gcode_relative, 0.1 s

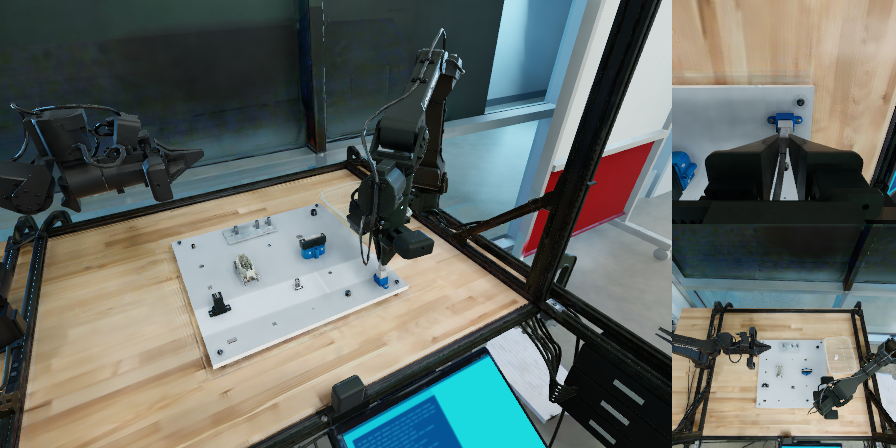R 272 194 87, 9 2 -100, -1 100 2, 8. Camera 635 667 536, -41 -74 -53, -88 48 0

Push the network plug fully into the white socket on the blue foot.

G91 G1 X0.6 Y1.4 Z-1.5 A-1.3 B0.9 C0.1 S0.0
